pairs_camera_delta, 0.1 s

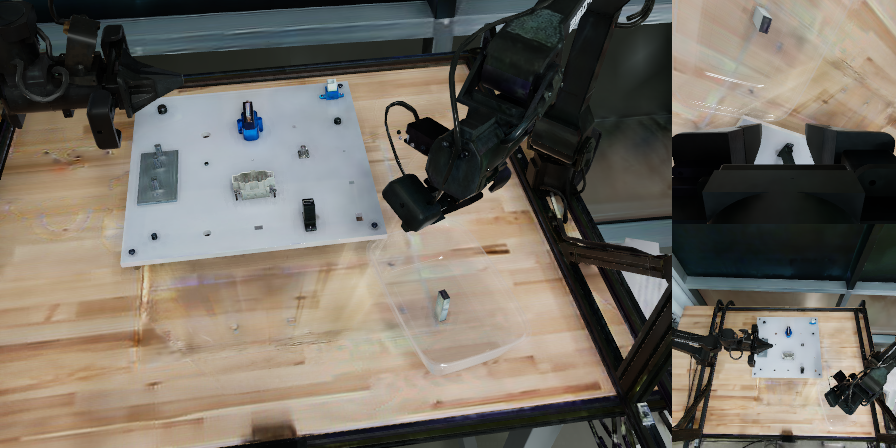R 104 -6 833, -41 55 73, -70 32 -64, 37. Camera 759, 0 -67 -74

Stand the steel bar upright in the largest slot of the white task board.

position x=+16 y=+26 z=-1 rotation rx=-5.0 ry=+8.8 rz=-1.8 grip=-4
